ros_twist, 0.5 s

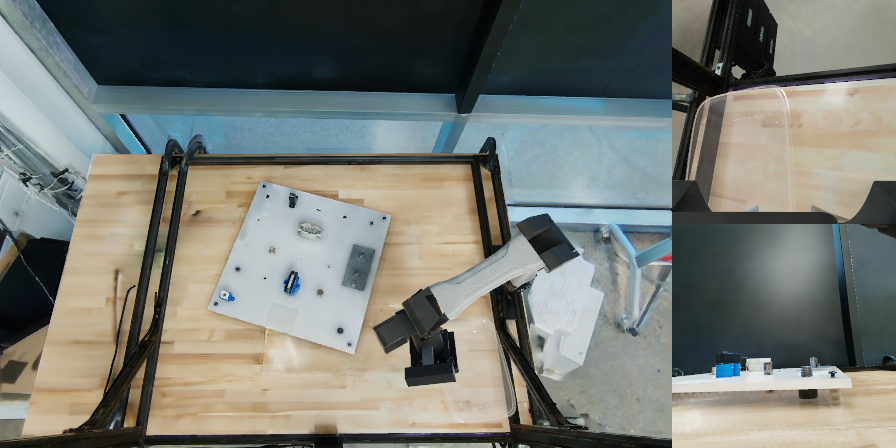R 210 196 94, -36 55 -76, 92 8 -37, 45. Camera 448 294 1081, -1 -39 -92, -100 0 1

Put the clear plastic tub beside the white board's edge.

twist: {linear: {x: 0.000, y: -0.001, z: -0.001}, angular: {x: -0.01, y: 0.00, z: 0.00}}
gripper: {position: 0.044}
